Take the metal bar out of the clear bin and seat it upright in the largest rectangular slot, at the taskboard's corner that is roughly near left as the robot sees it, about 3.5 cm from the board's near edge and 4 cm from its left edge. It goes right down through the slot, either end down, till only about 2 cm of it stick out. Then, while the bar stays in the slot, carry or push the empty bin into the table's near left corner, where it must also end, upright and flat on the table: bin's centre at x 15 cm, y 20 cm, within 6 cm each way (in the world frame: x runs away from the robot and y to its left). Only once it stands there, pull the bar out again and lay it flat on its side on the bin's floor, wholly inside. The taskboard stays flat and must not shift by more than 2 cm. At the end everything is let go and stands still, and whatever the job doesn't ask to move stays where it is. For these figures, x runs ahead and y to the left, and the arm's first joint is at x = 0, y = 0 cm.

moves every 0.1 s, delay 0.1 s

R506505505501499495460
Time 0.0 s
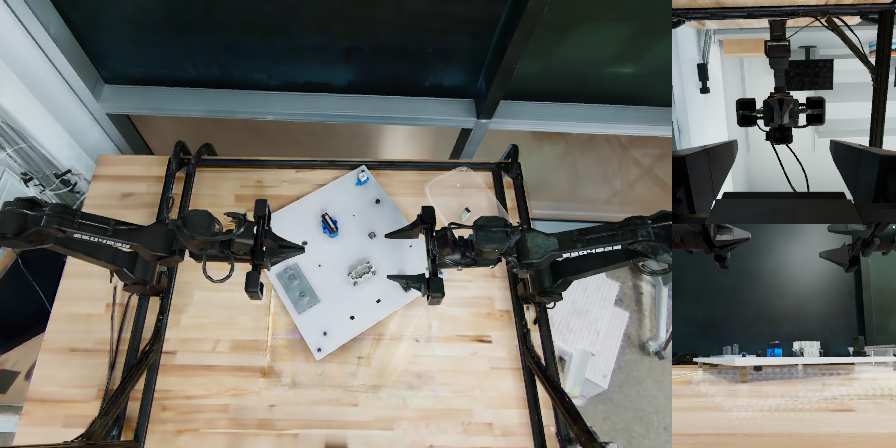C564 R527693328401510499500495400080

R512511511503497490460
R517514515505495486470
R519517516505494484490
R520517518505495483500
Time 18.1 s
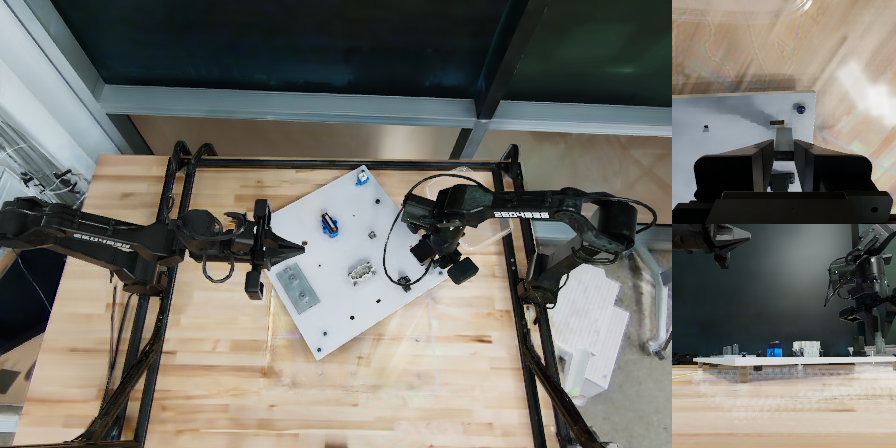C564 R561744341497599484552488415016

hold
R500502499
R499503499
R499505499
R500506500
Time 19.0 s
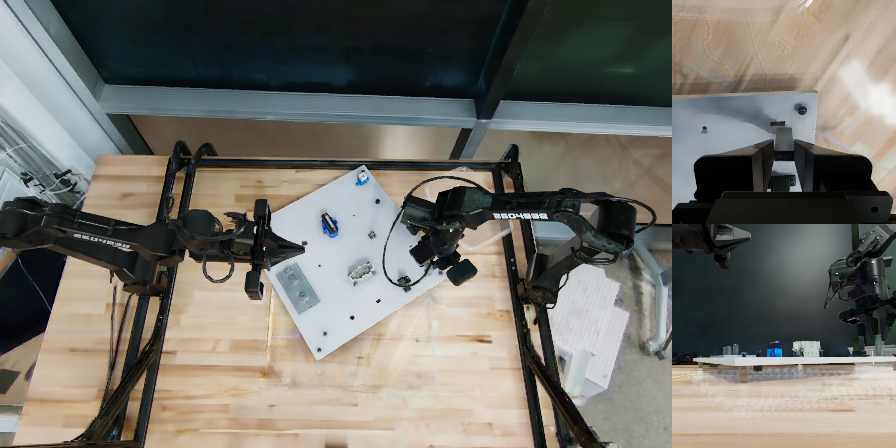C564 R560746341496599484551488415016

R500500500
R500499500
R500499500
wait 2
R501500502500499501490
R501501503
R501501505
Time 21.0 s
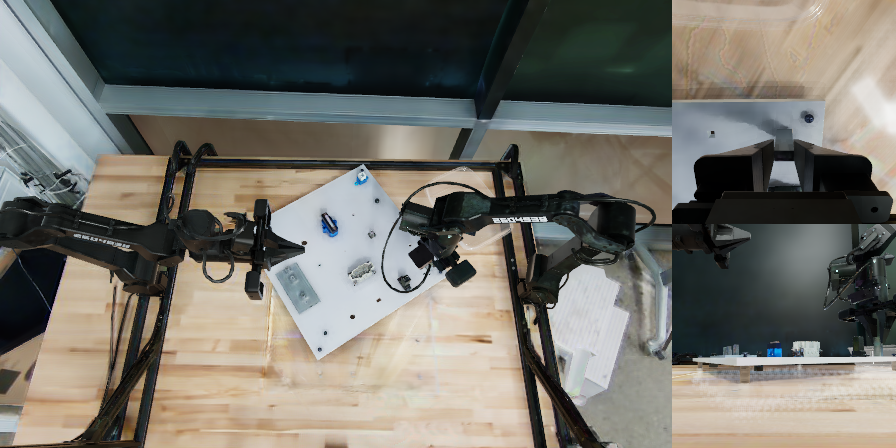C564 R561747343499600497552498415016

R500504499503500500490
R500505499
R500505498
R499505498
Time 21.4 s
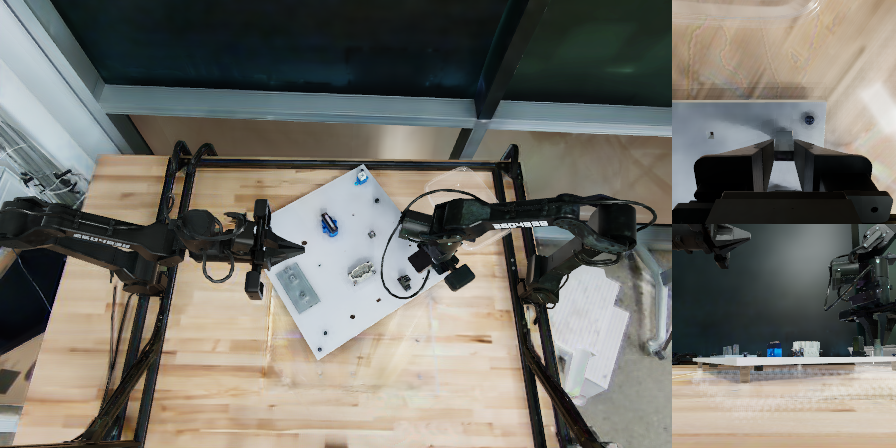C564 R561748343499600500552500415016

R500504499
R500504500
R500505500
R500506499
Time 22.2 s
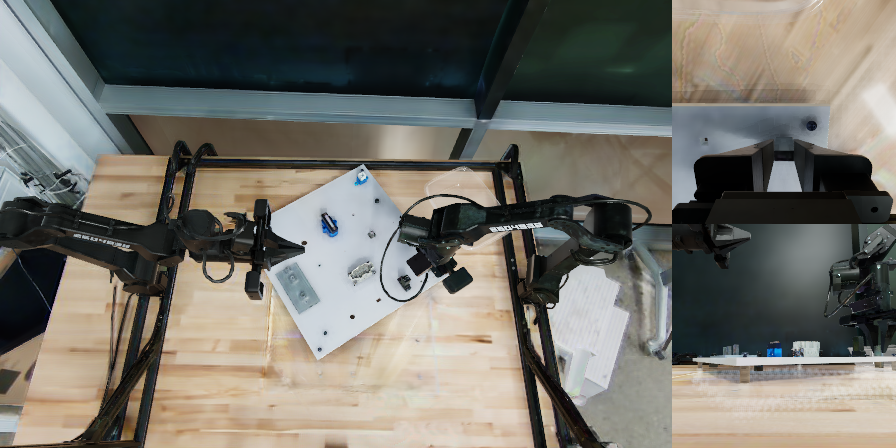C564 R560752343499600501552501415016

R501501499
hold
hold
hold
R500500500500500499533
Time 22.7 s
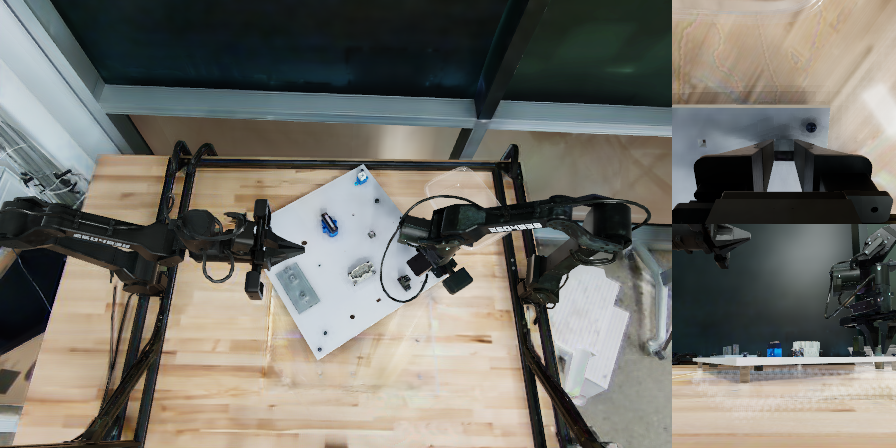C564 R561753343499600501552501415016

R500499500500500499533
R500482500500500500527
R500467501500500500507
R504460516499501501500
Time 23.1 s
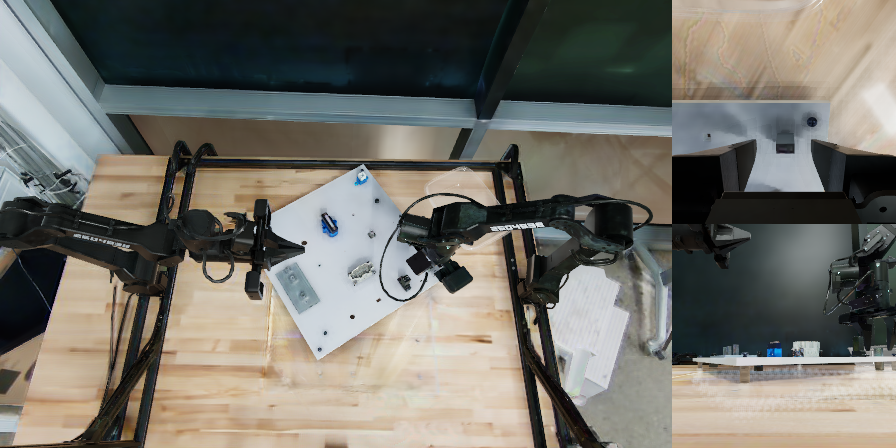C564 R560746343499600500552501415047

R509463532497502501500
R510477539497501501500
R510491536497501500500
R509498535497501500500
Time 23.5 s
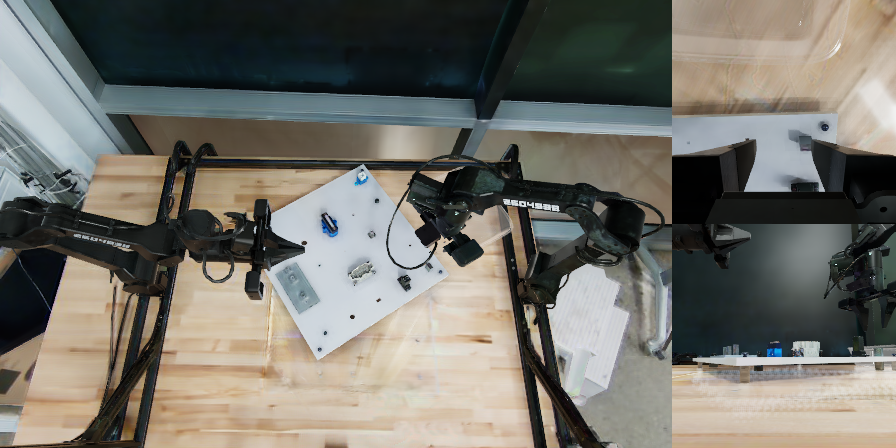C564 R564737356498600496551498414047

R506498524
R506498524498501501500
R507498529497501501500
R509498537497502501500
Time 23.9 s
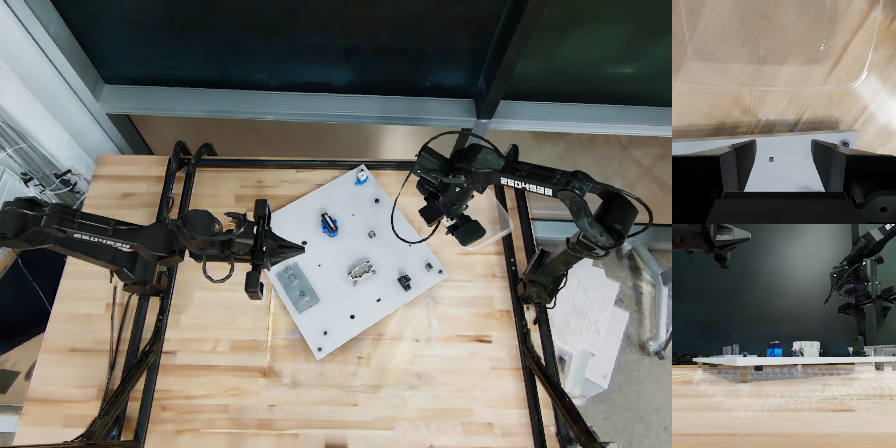C564 R567736368497600492548495412047

R507498525
R506499524497500500500
R508499530497501500500
R509498537497501501500
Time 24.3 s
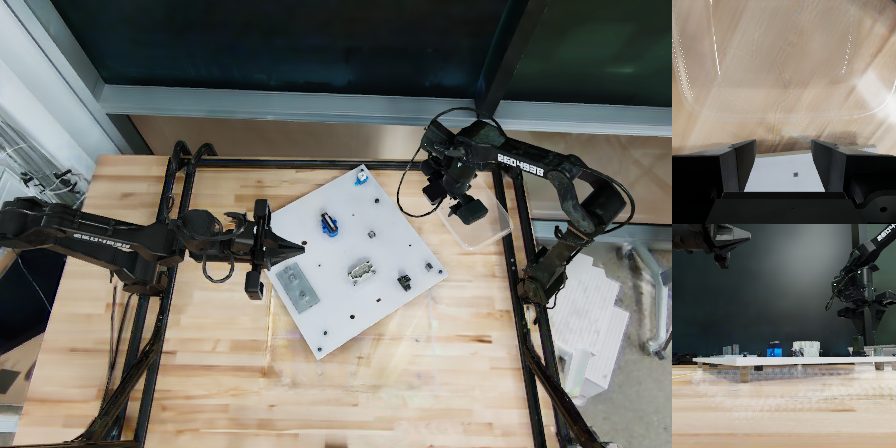C564 R569736377496599489547492412047

R506499525
R506500524497501501500
R508500530497501501500
R509500534497502501500
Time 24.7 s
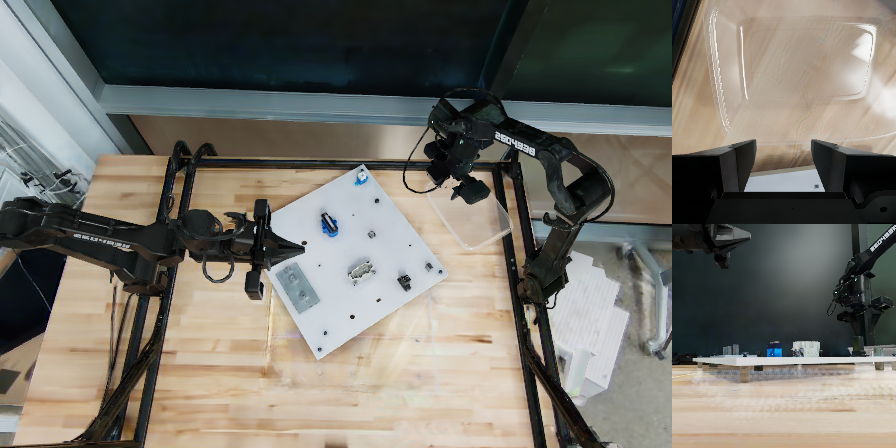C564 R573736391494599485545489412047

R506500524
R505503519
R505505517499500500500
R504506516
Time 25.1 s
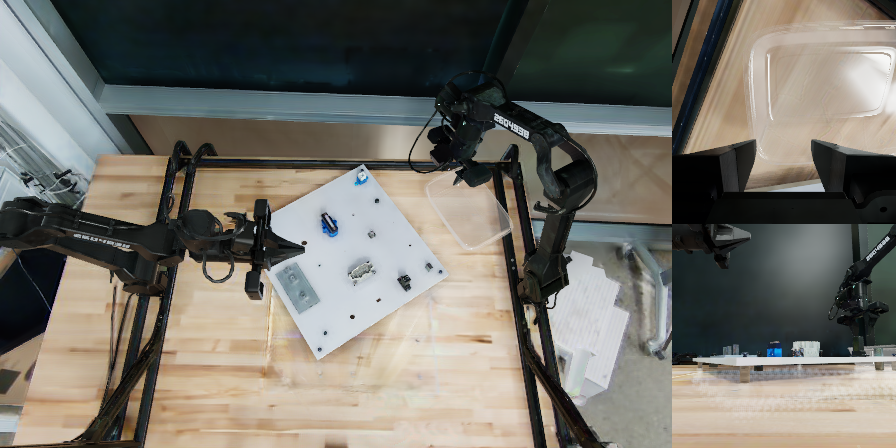C564 R575738400493598483545487412047

R503505513
R502504510
R502503508499500500500
R502502507
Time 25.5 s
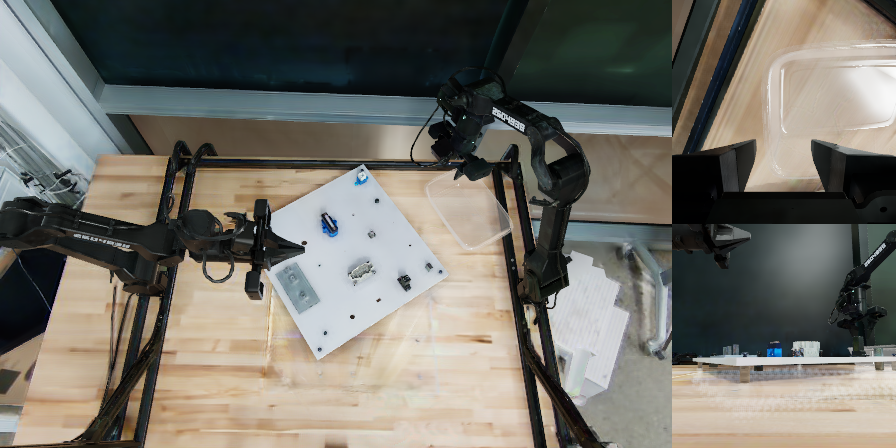C564 R576740403493598482545487412047

R502502506
R501501506
R501501505
R501502505
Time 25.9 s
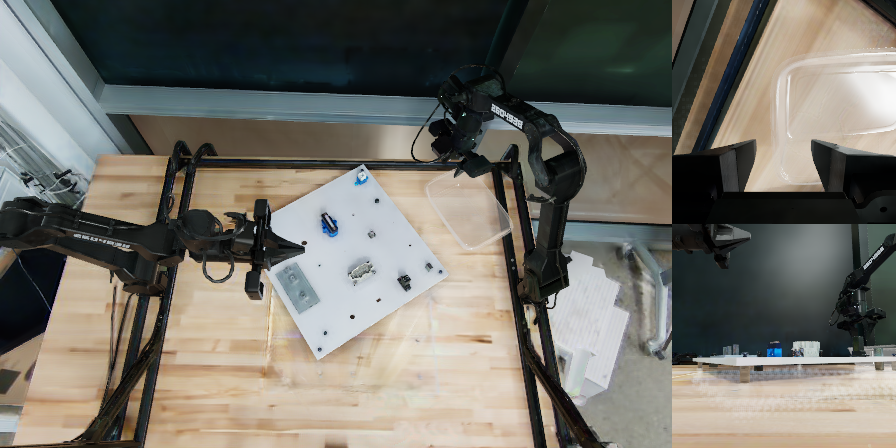C564 R576740406493598481545486412047

R501502503
hold
hold
hold
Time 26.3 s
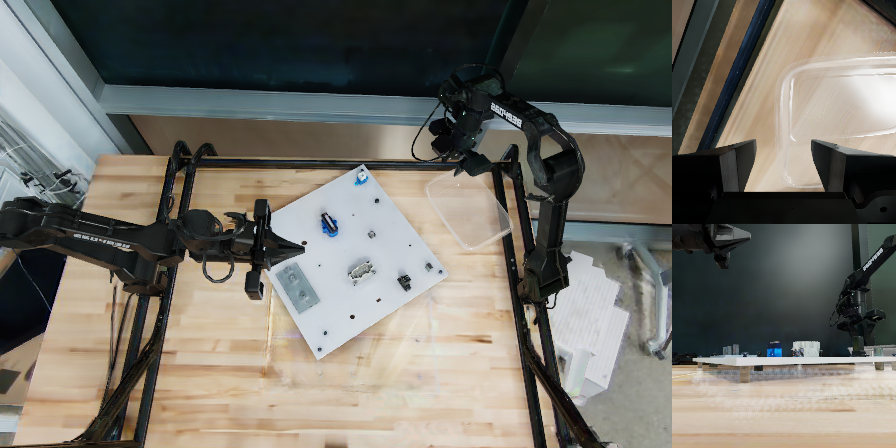C564 R577741407493598481545486412047

hold
R499509499
R498515498500501499500
R498517496
R498511498
R499509498
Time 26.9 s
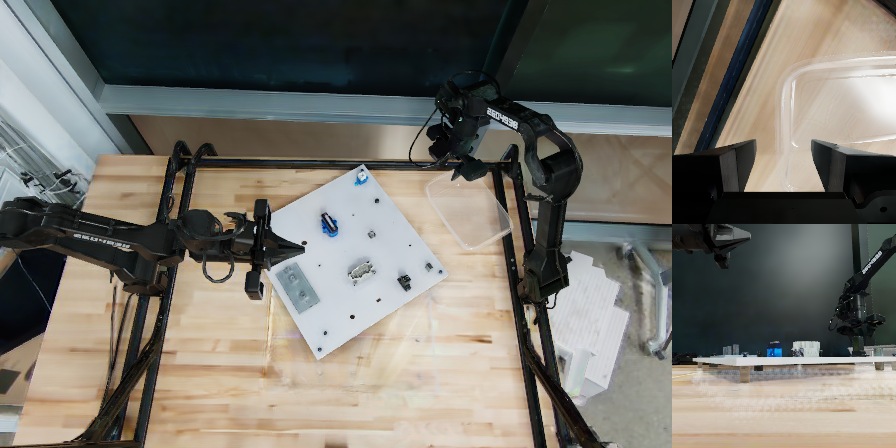C564 R576746406494598481544486412047

R500508498
R500509497
R499508498
R499507498
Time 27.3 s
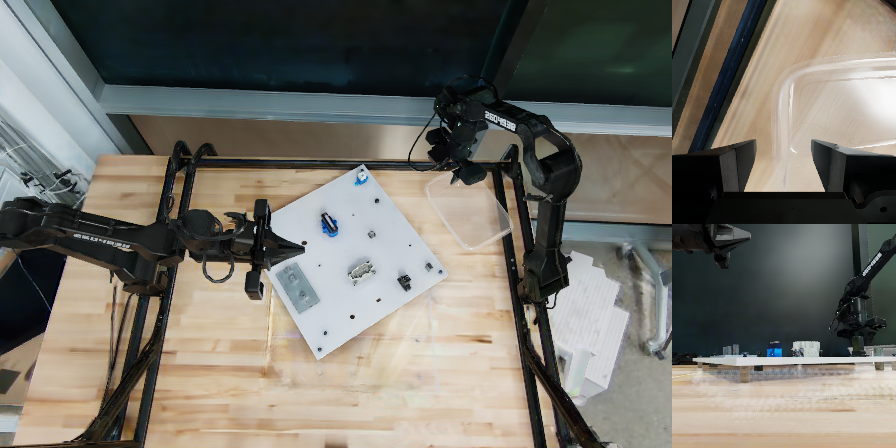C564 R576749405494598481545485412047

R500506499
R500506499
R499506499
R499503499
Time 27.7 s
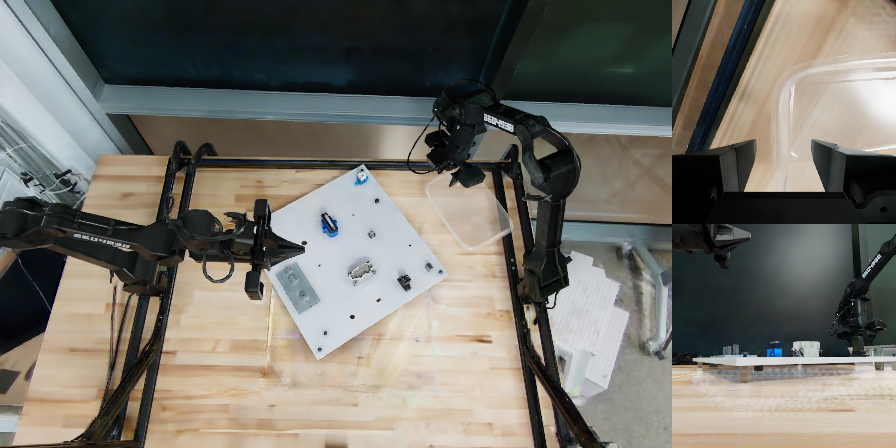C564 R576752405494598481545485412047

hold
hold
hold
R500500499499500500460
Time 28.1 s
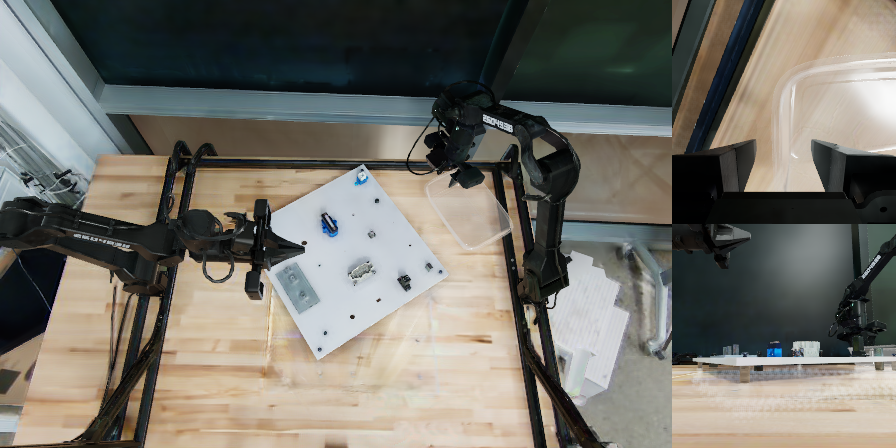C564 R576752405494598481545485412047

R500501499499500500460
R500500500500500500465
R500500500500500500485
R500500500500500500491
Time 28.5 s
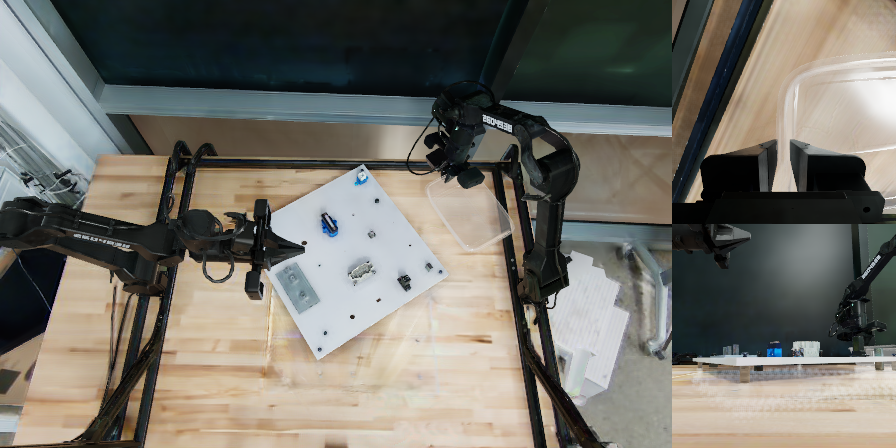C564 R576752404494598480544485412009

R501500500500500500491
R500500500500500500491
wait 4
R501497497497502499491
R501493494495504498491
R502488488491508497491
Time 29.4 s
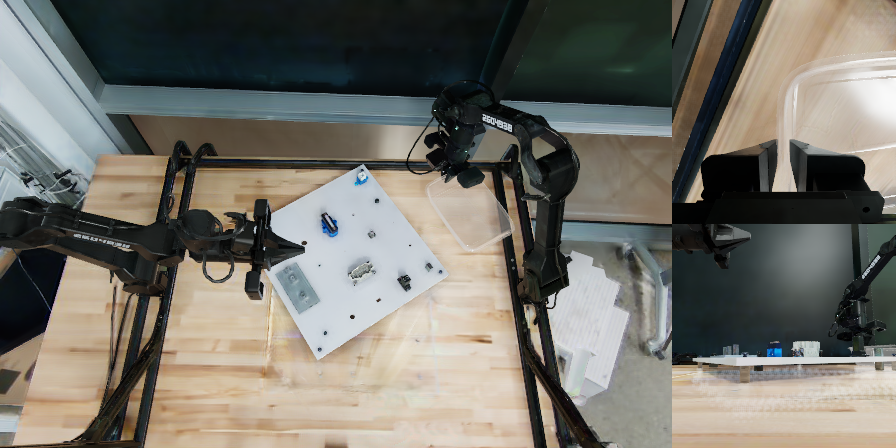C564 R576751404495598479543483411009

R503484484489510496492
R504480481489513496493
R505478478489516496494
R505476475491518498495
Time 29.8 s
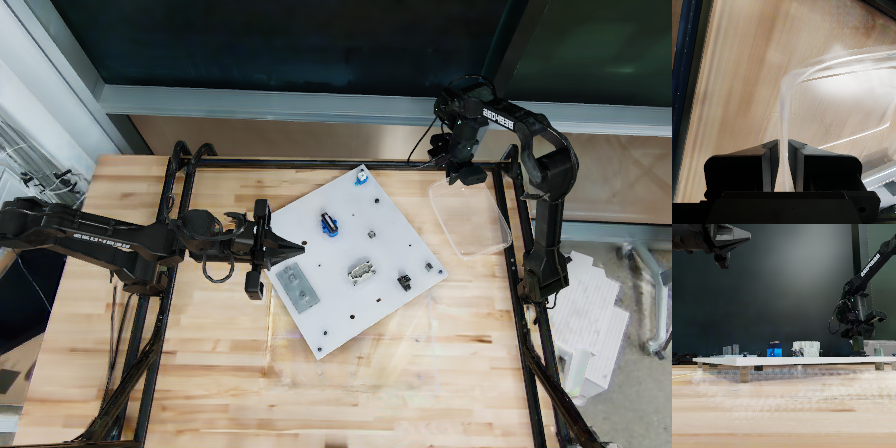C564 R577745398496594466528468409006

R506475473494519499495
R504480469497516500495
R503485466498512500495
R502489464498510500495
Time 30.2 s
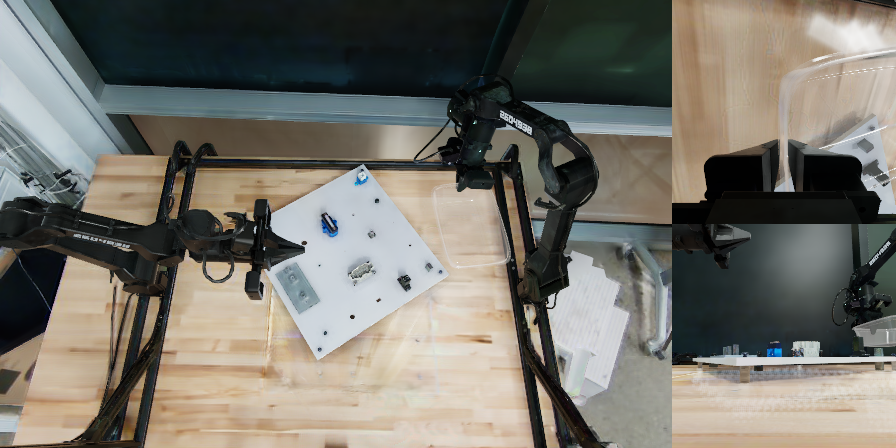C564 R579735385488591461504461408006

R501493479498506500495
R500497478499503500495
R499497470500502500495
R498498462499502500495
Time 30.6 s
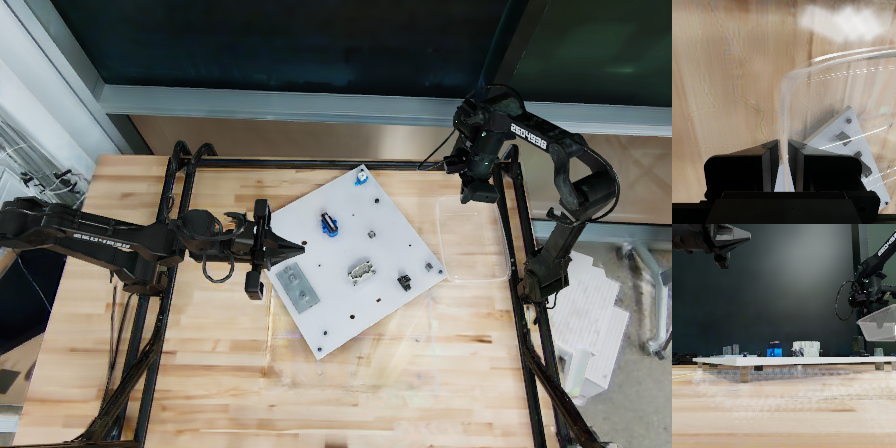C564 R580733374486591461499460408006

R499499475
R499500475
R499500469
R498501462
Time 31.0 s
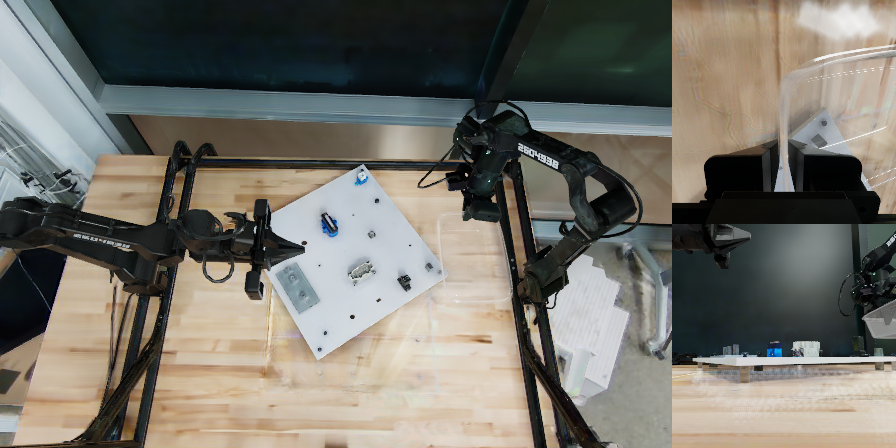C564 R579732364485591461497460408006

R499501475
R500502476
R500503470
R500504462
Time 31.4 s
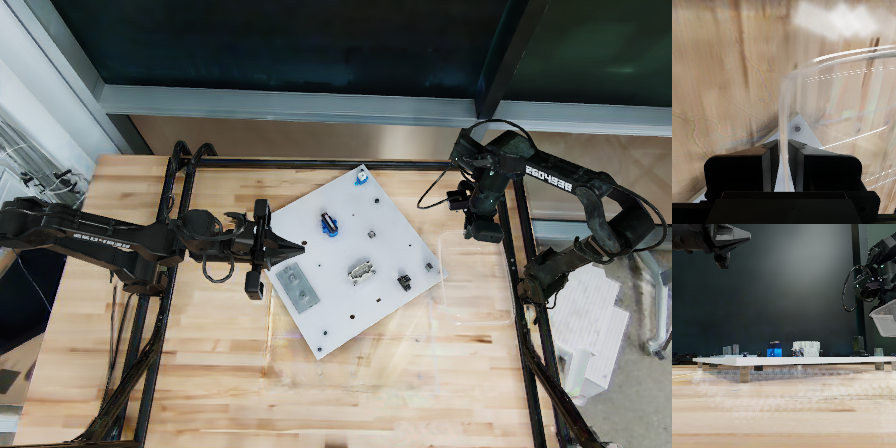C564 R579733351485591461497460408006

R500503475
R500504476
R501506470
R502507463
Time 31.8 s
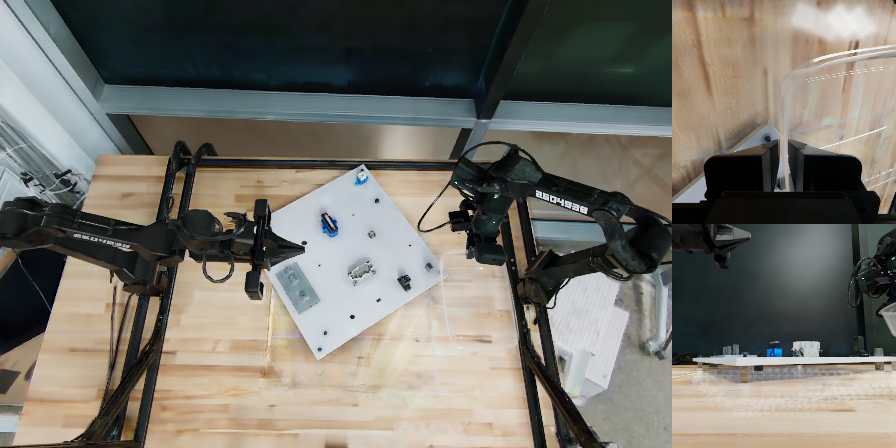C564 R579734341485591461497460408006

R502505476
R502507477
R502509471
R504511464
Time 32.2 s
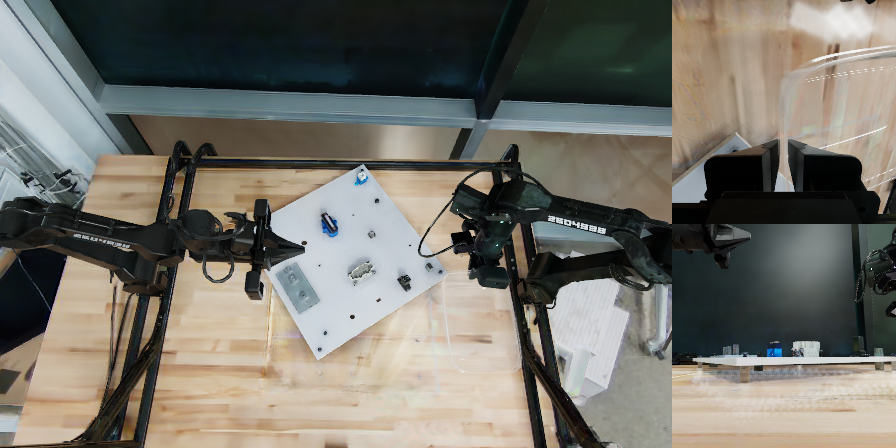C564 R580737327485591462497461408006

R503506476
R503507477499500500495
R503510471
R504512467
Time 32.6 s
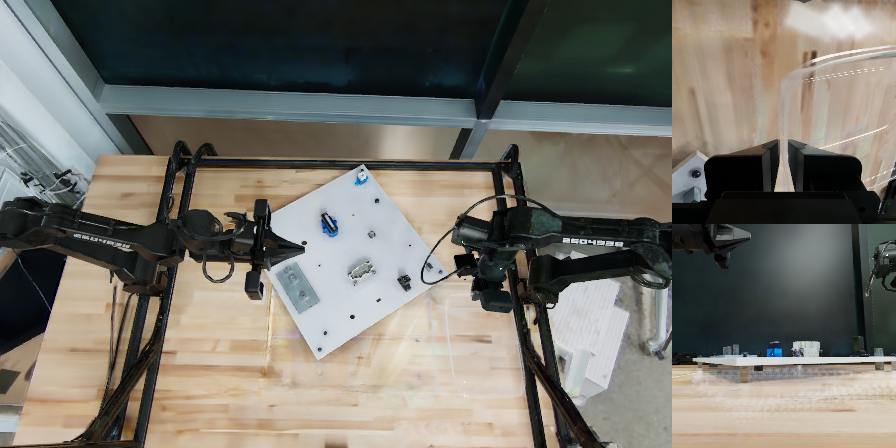C564 R581740318485591462497461408006

R503509478
R502511485
R501513488
R501513489
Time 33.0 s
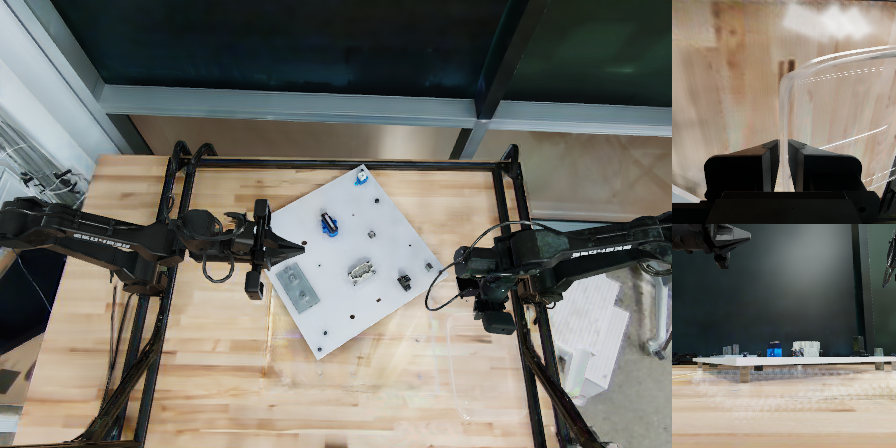C564 R582745308485591462497461408006

R500510491
R500508492
R500507494
R500506496
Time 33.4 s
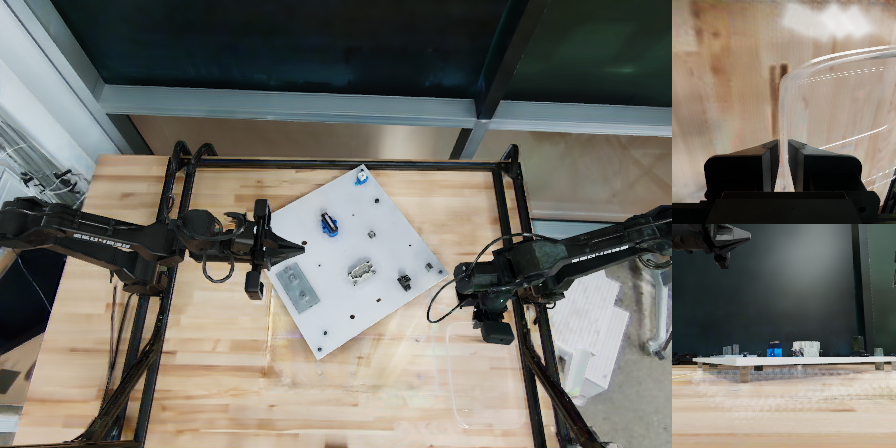C564 R582748306485591462497461408006

R501505496
R501504496
R501505496
R500505497
